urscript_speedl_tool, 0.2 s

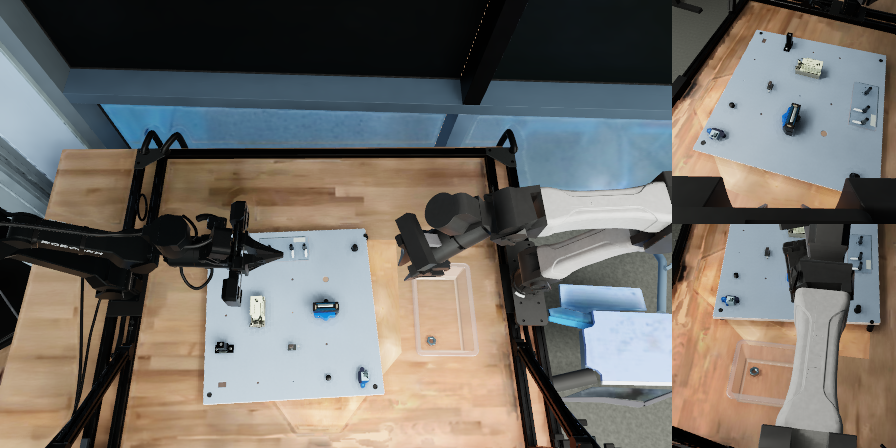R 147 861 273, -68 70 -23, -33 -1 94, 28. Camera 1079, 1 92 39, 100 -1 0

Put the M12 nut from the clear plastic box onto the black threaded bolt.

speedl(in_tool([-0.068, -0.078, 0.023, 0.49, -0.02, -0.46]), a=5)
rq_move(158)
